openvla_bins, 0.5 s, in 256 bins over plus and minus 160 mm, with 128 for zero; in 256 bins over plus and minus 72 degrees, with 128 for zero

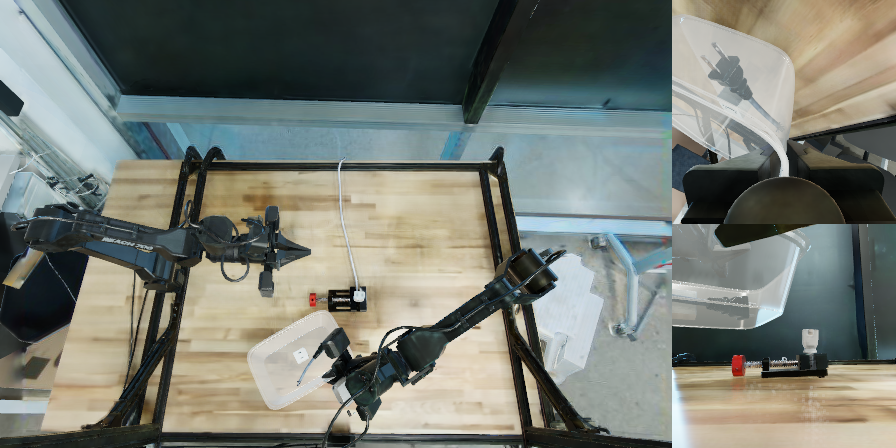R -18 335 853, -73 34 59, 46 89 5, 4. Camera 1029, 0 -42 -91

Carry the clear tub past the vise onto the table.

85 132 131 128 127 125 0
